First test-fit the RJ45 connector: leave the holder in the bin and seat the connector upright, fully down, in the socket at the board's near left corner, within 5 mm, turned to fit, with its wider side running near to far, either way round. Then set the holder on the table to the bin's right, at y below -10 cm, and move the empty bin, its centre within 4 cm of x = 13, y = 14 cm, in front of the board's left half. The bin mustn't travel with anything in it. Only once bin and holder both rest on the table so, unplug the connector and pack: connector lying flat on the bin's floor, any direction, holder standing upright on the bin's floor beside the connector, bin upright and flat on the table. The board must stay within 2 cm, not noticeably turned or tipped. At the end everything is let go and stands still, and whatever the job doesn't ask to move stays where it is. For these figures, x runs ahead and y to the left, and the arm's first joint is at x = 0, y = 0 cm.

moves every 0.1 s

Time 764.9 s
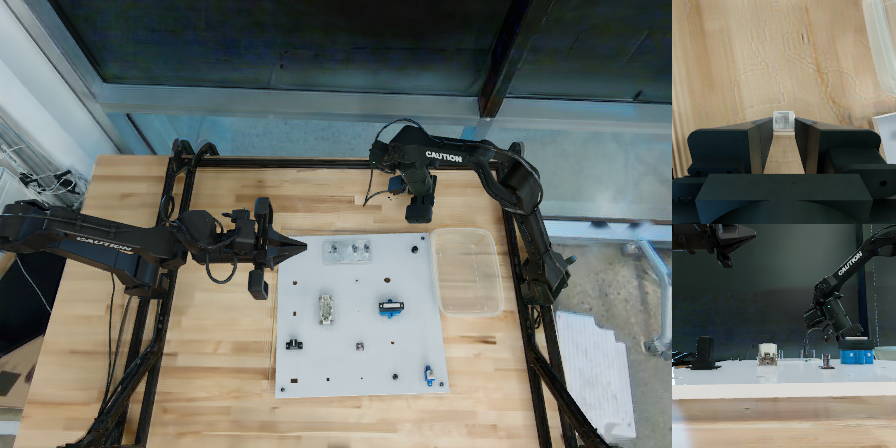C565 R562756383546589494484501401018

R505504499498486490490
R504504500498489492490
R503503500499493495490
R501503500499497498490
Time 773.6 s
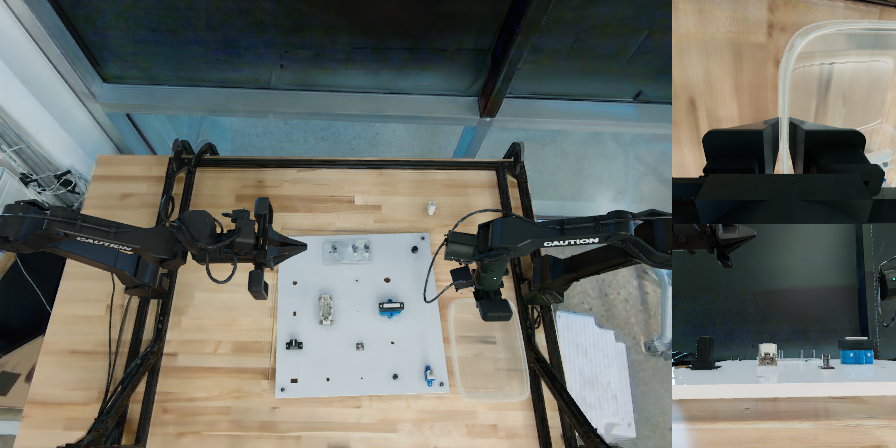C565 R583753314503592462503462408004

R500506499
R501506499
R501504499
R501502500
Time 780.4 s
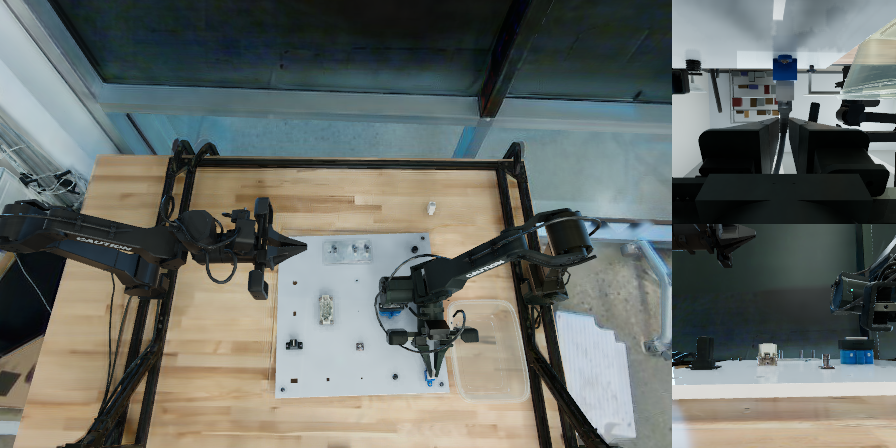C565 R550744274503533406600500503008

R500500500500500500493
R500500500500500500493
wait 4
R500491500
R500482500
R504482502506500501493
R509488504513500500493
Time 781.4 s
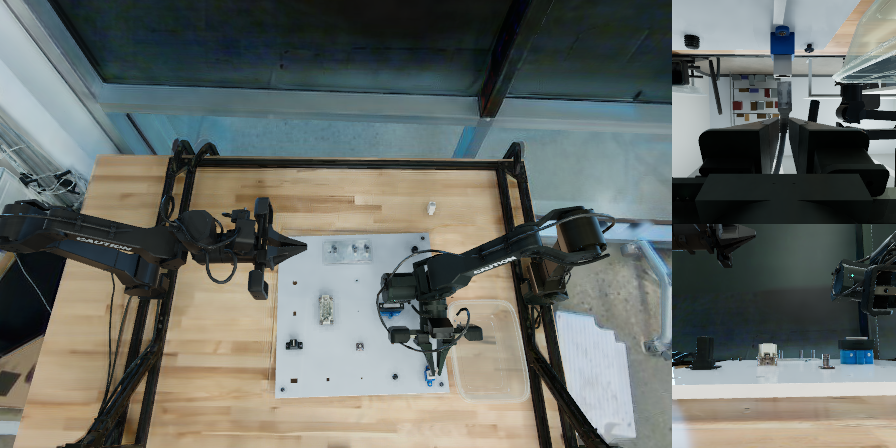C565 R551739275503538408600500503008

R511495506518501501493
R512499507519501501493
R513501507520501501493
R513501507520501501493
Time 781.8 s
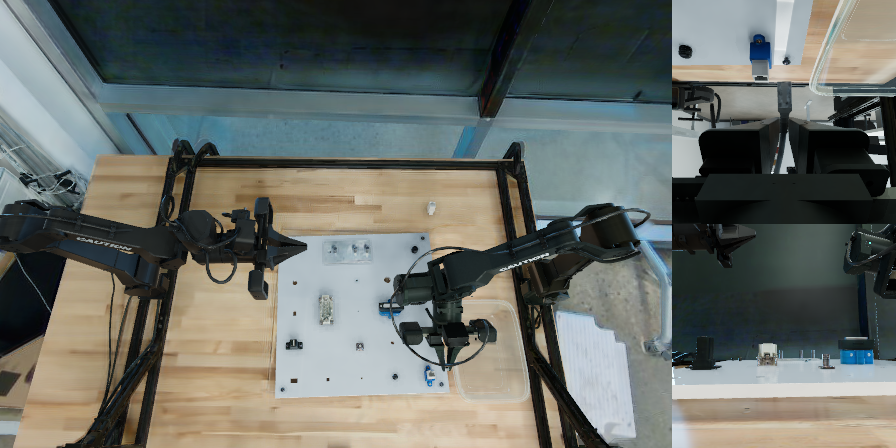C565 R556738277503562421600499503008

R513501507521501501493
R513501507520501501493
R513501507520500501493
R513501508520501501493
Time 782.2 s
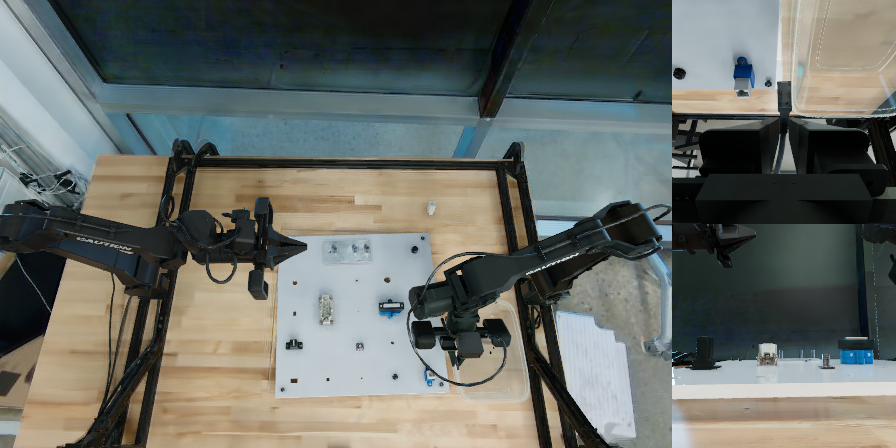C565 R561739280502582442600499503008

R513501508521501501493
R513501508520501501493
R513502508520501501493
R513504508520501501493
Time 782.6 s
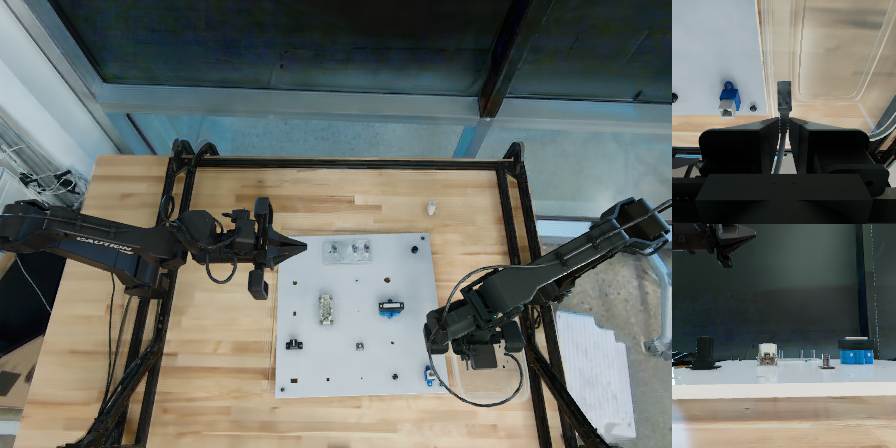C565 R567740284501595468600499502008

R512507507520501501493
R512511508520500501493
R513519507520500501493
R514526507521501500493
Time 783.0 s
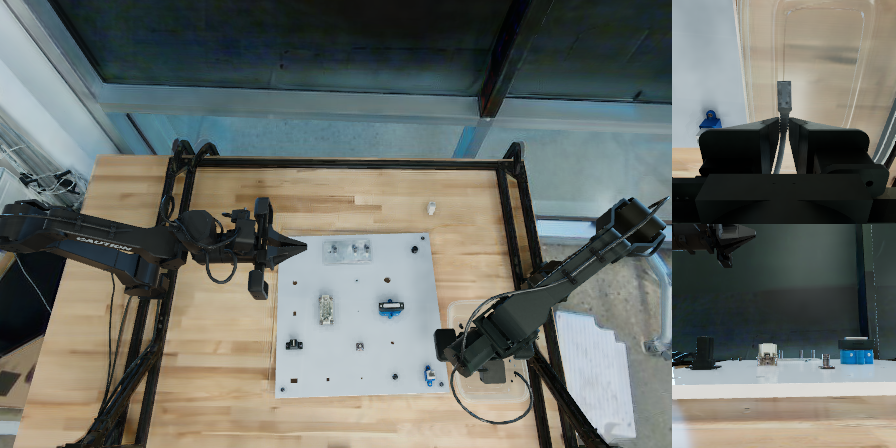C565 R572745287500600496600500503008

R512529506517501500493
R508526505513500501493
R506522503509500501493
R504517502507500500493
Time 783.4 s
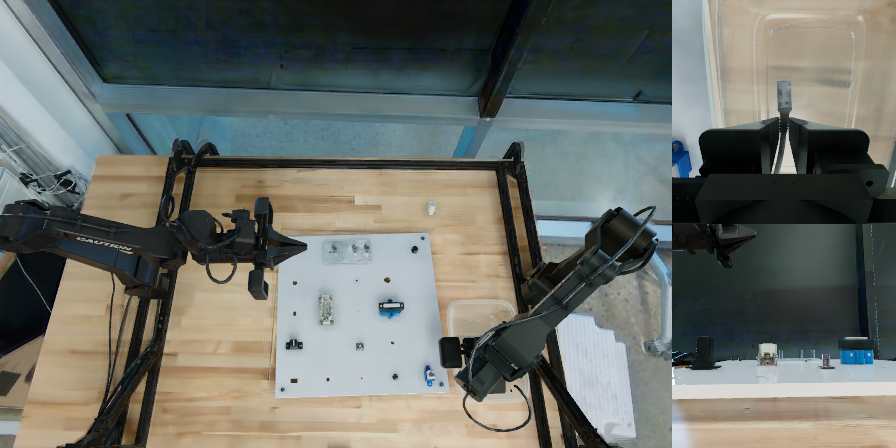C565 R576755289500599513600500502008

R503513502505501500493
R503511501504500500493
R502509501503500500493
R501507501503500500493
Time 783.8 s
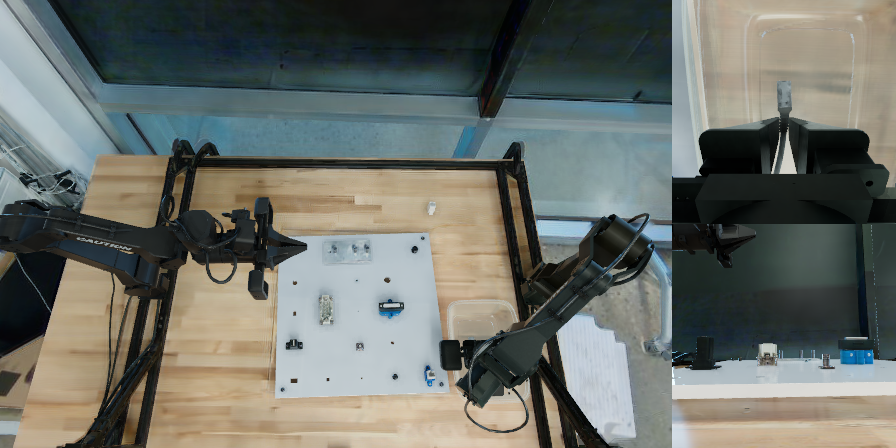C565 R577759289500598518600499502008

R501505501
R501505501
R500506500
R500506500
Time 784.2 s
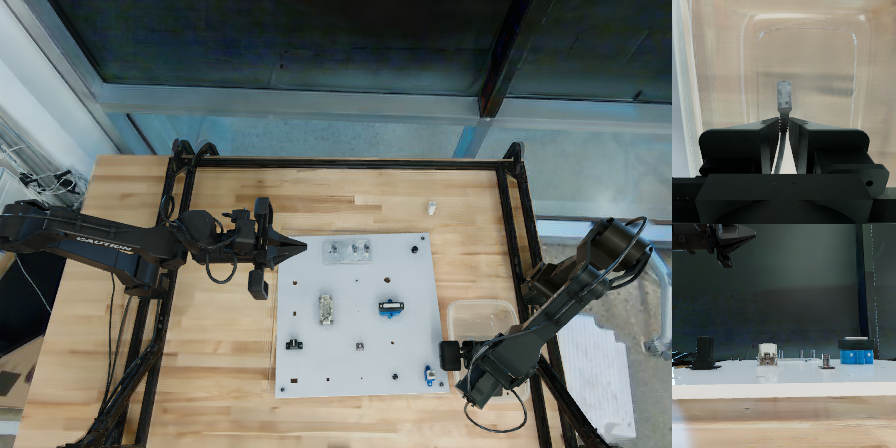C565 R577761290500598520600499502008

R500506499
R500503500
hold
hold
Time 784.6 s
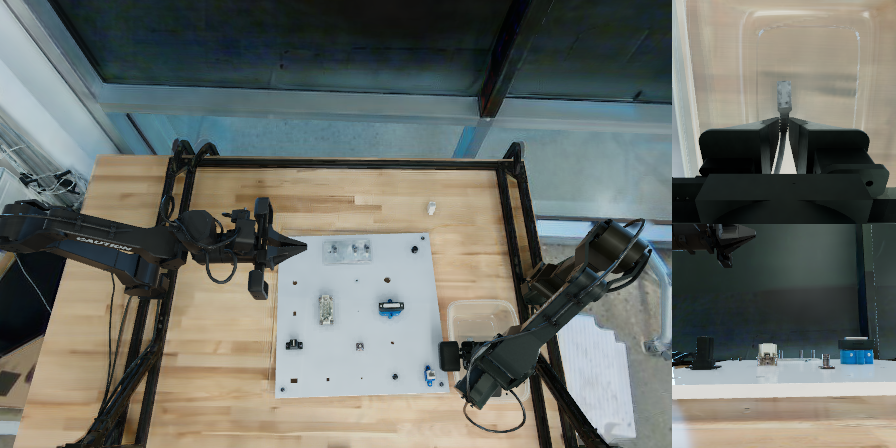C565 R577762289500598520600499502008

hold
R500500500500500500517
R500500499500500500517
R500500500500500500514
hold
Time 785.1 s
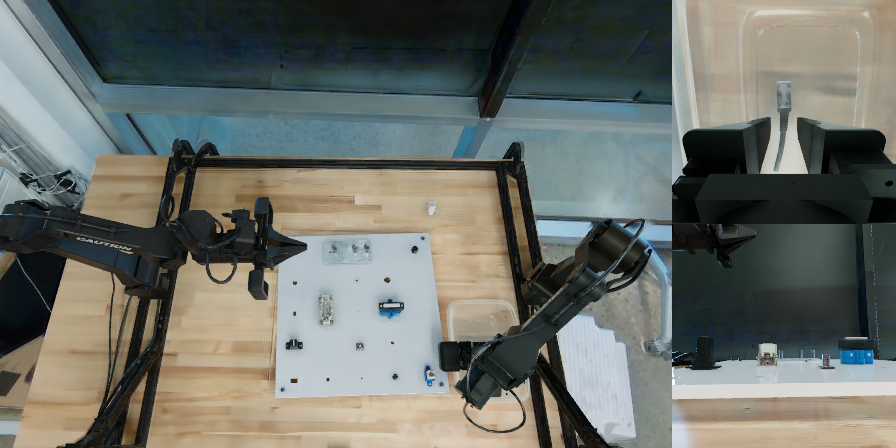C565 R577762289500598520600499502023

hold
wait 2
R501489500
R500477500
R500460502
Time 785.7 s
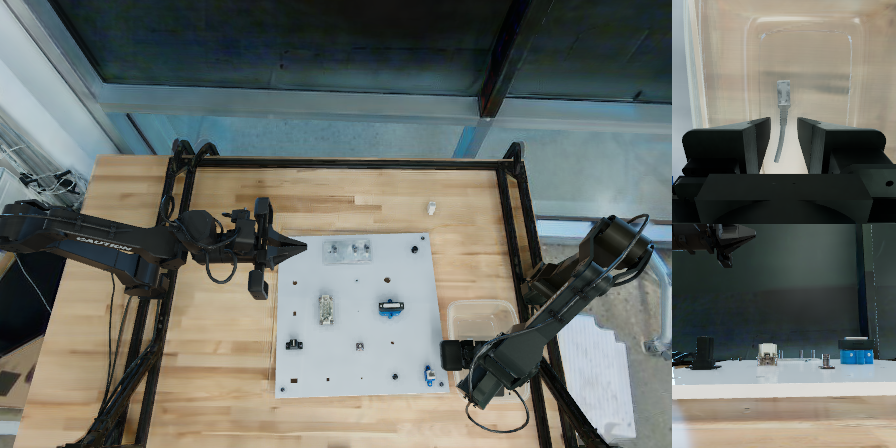C565 R577756289500598520600499502023

R500450504500502500500
R497460516499509501512
R495476527499515502512
R496490520499511501508
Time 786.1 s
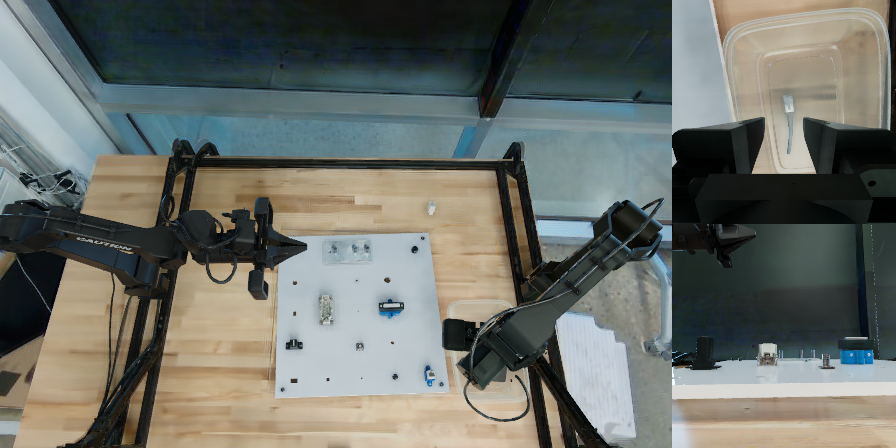C565 R575743296501598519599501489034

R495497521499512501500
R494500530499516501500
R492500536498520502500
R493499535498520502500
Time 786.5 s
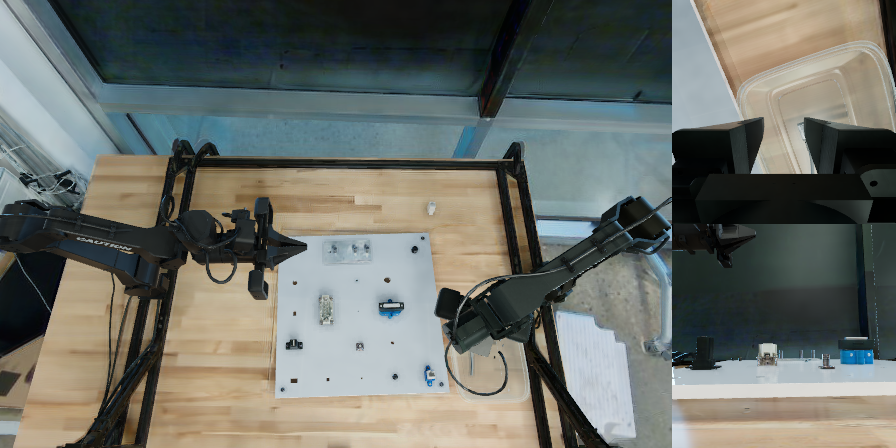C565 R573742308504599517594502467035

R493500535498519502500
R492500535498519502500
R492500535498519502500
R492499535498520502500
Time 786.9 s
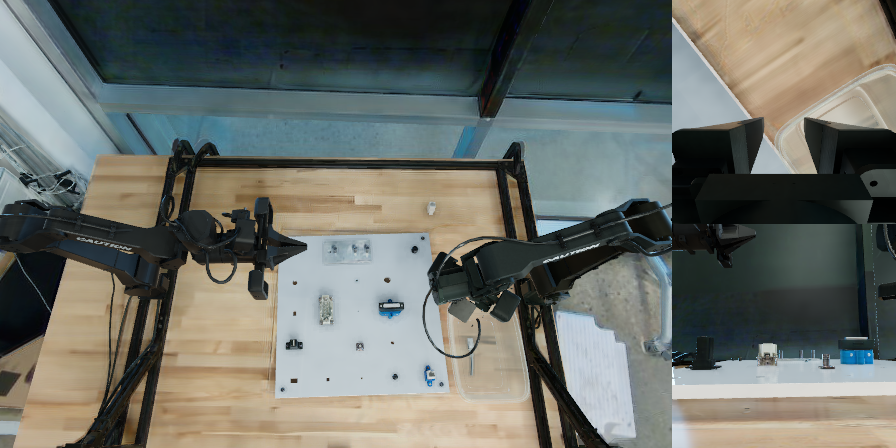C565 R571742320505599513583503445035

R493500535498519502500
R492499536498519502500
R492499536499519502500
R492499535499520502500
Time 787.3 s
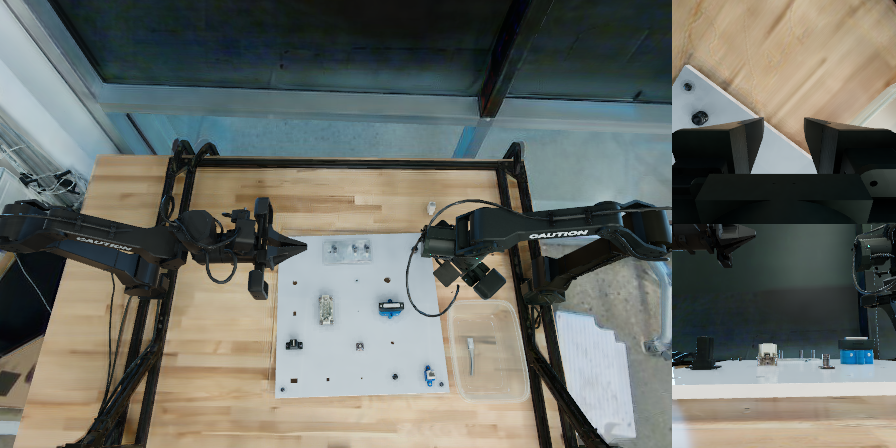C565 R568742336506599509563503422035

R492500535498520502500
R492500535498519502500
R491500535498519502500
R491499535498519502500
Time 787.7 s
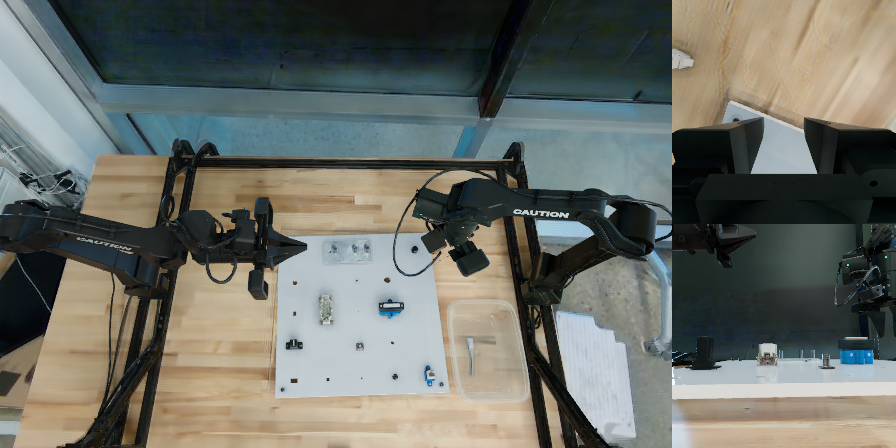C565 R565742350505600505539502408035

R492499536498520502500
R492500536498520502500
R491500536499519502500
R492501536499518501500
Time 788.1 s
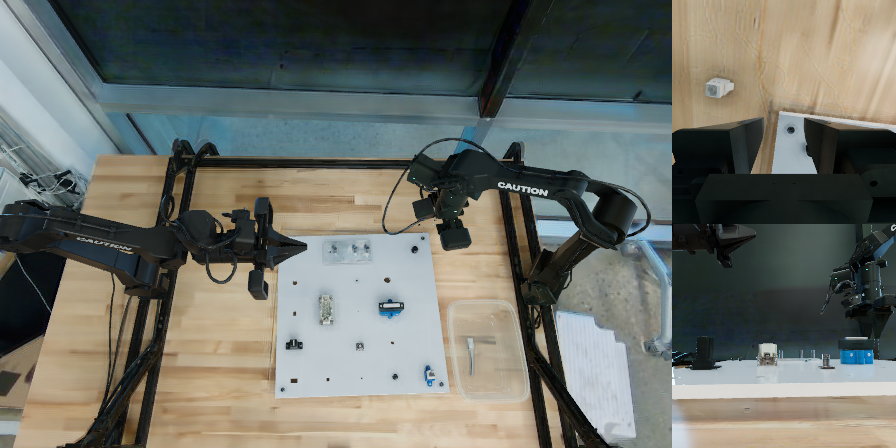C565 R563743364504600502513501401035

R495501523499512501500
R497504520499507501500
R498506520499504501500
R497506521500504501500
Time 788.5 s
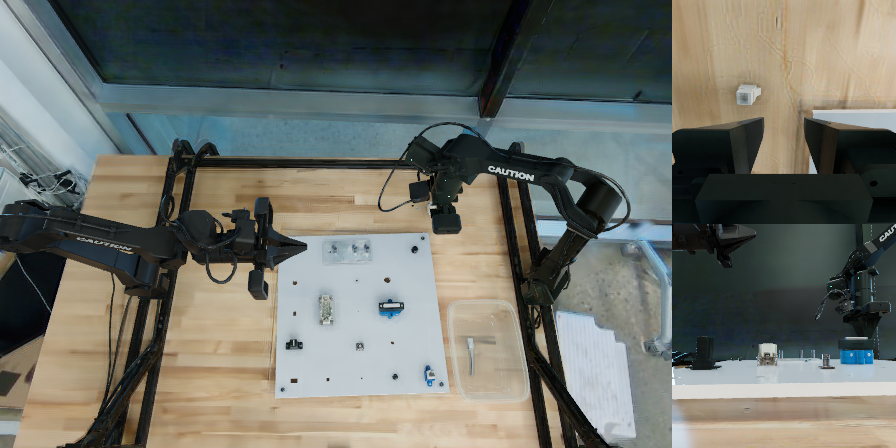C565 R562745373503600500502500400035

R498505517500504500500
R498504513
R499503509
R499502507
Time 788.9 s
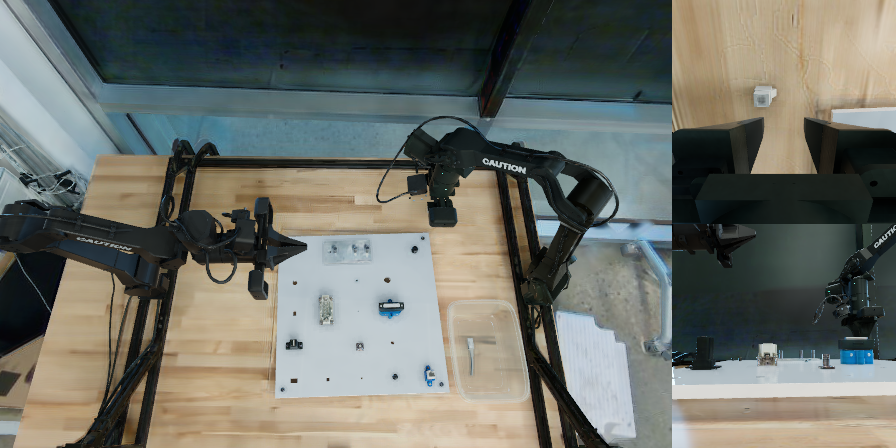C565 R561746377503600499499499400035

R499503507
R500503506
R500503505
R499503506
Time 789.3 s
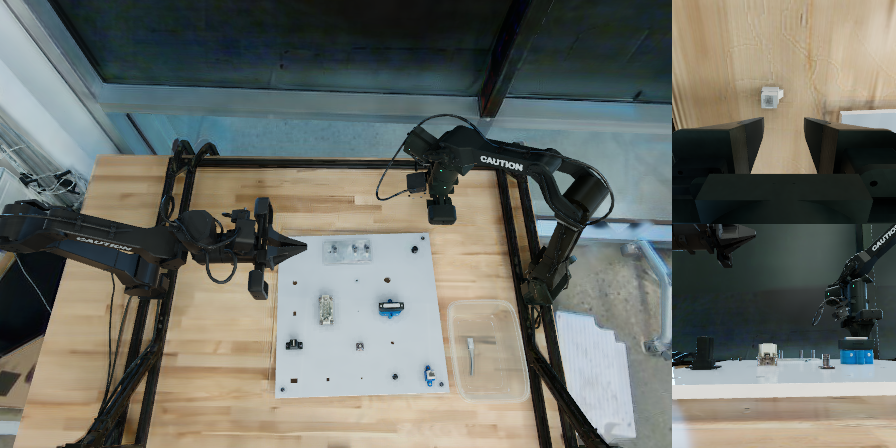C565 R561748379503600499499499400035

R500503506
R499502504
R499500502
hold
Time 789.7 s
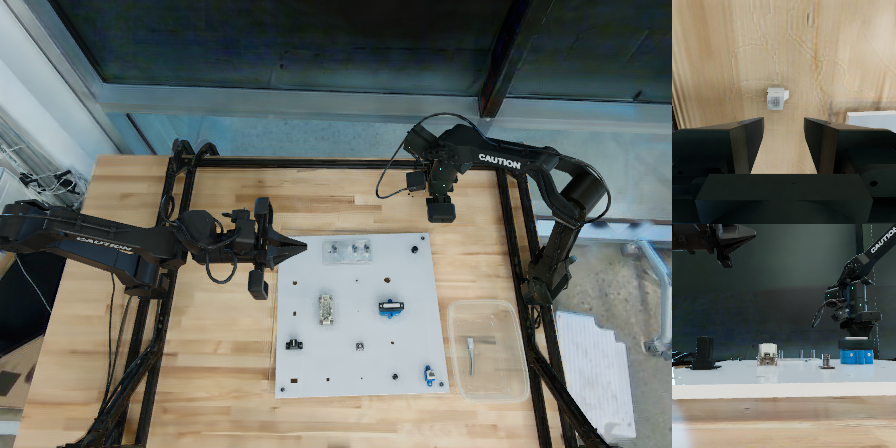C565 R561748381503600499499499400035

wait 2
R503508504
R505516507
R505514505500501500500
R502511502
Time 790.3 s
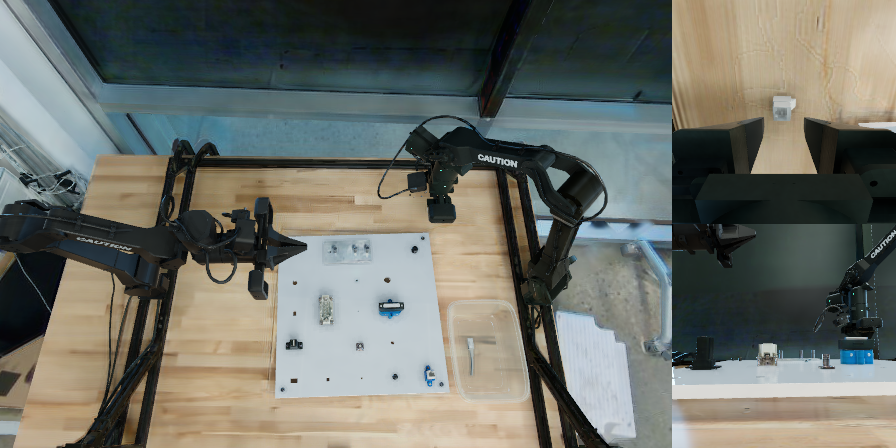C565 R563753383503600500499500400035

R501512501
R502513501
R501510501
R501508501
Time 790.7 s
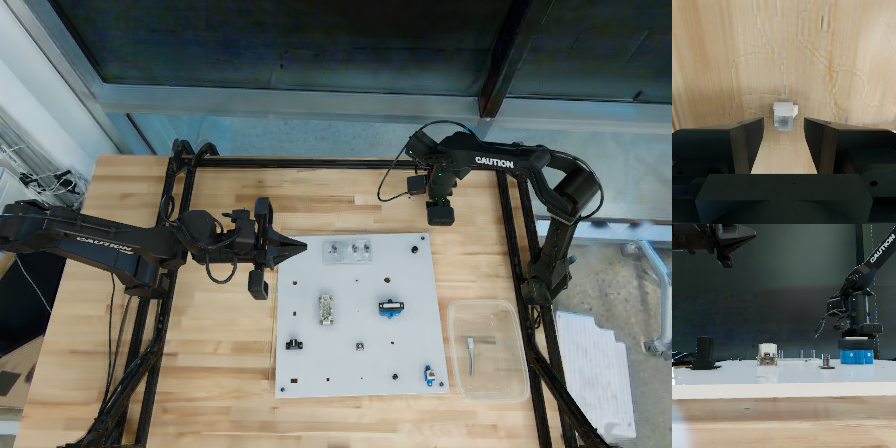C565 R563757383503600500498500400035

R501505500
R500504500
R500505500
R500507500
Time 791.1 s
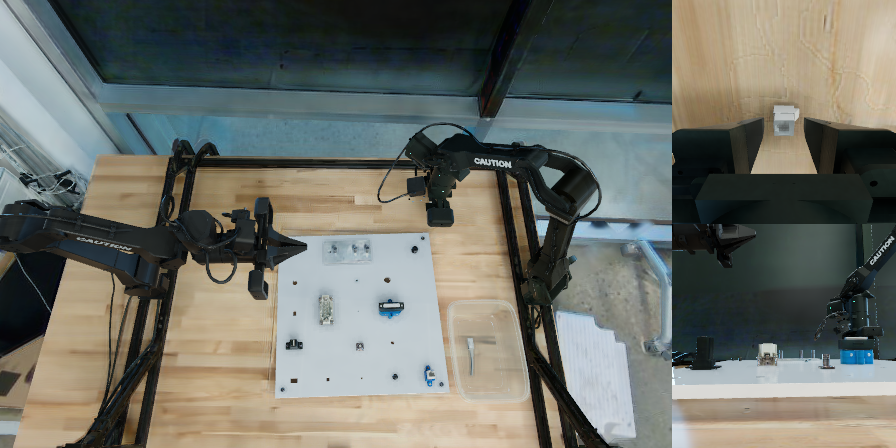C565 R563759383503600500498500400035

R500507500
R500505500
R501502499500500500465
R501500499500500500465
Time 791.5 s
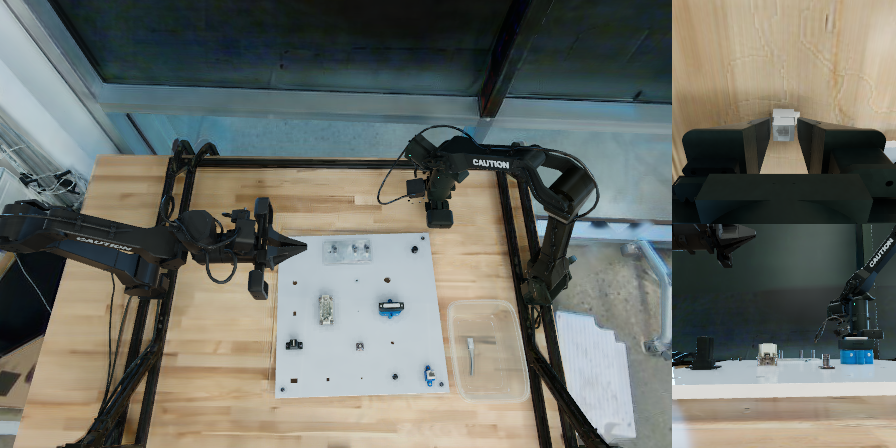C565 R563761383503600500498500400020

R500500500500500500477
R500500500500500500482
R500500500500500500482
R499500501500500500482
R500500500
hold
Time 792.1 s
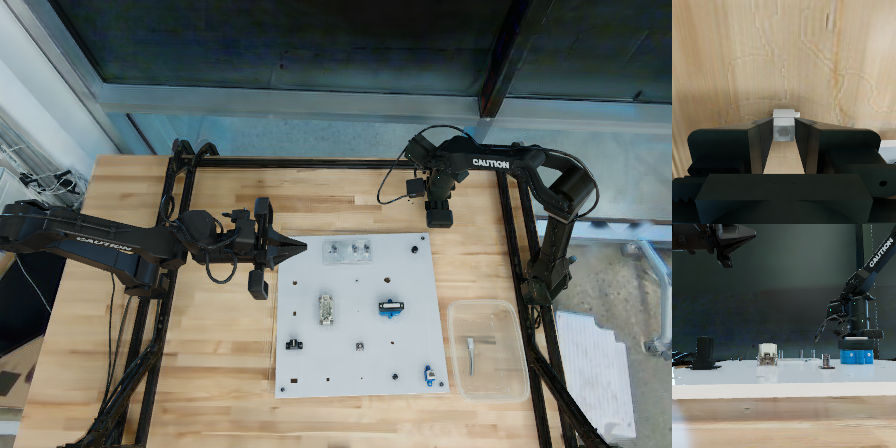C565 R563761383503600500498500400018

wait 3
R500488500
R500477500
R501461498
R502452496
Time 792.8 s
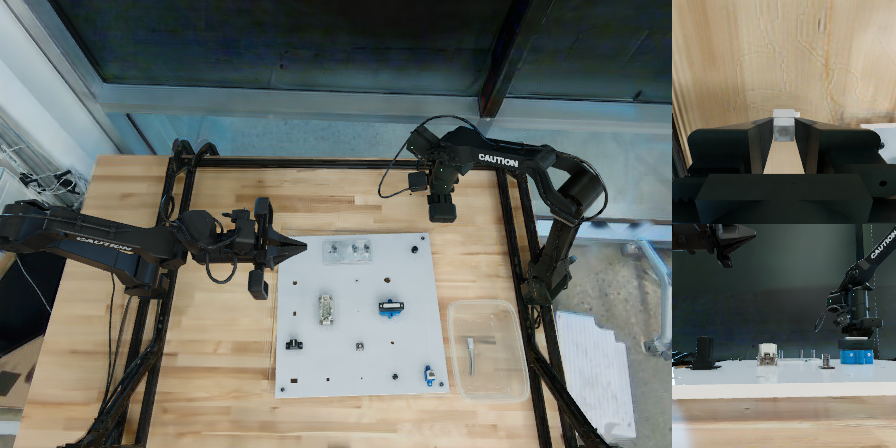C565 R563750383503600500499500400018

R504461485
R508477473
R509487470
R509493469
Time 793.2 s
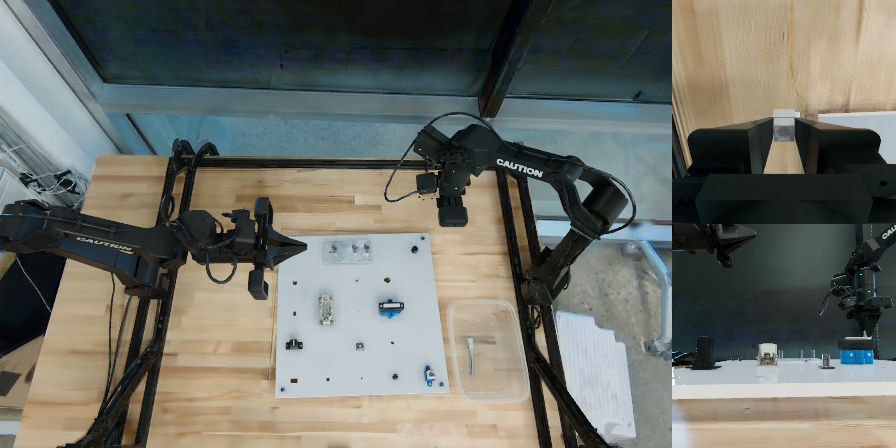C565 R566740373503600500499500400018

R510499466
R510501464
R510501465499500500490
R510501465
